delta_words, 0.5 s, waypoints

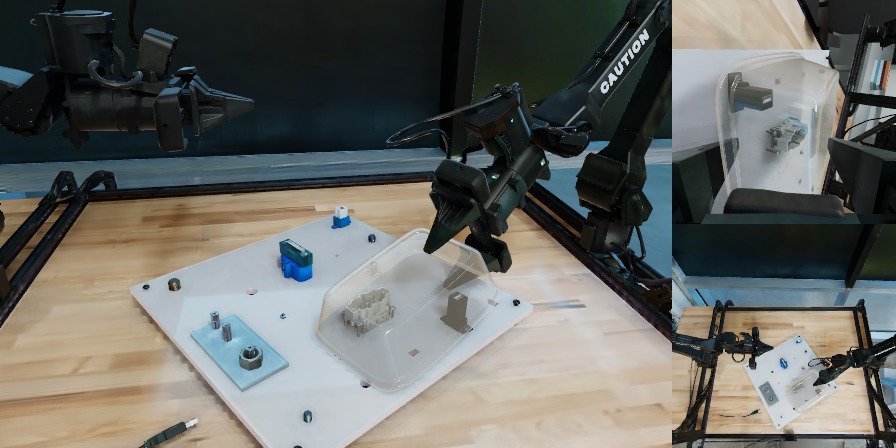R 131 320 531, -64 54 -55, -42 -84 -34, 79. Camera 415, 0 45 89, 100 0 0

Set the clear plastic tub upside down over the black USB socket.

R right 26 down 14 away 23 tipaway 1 tipright 1 open 1
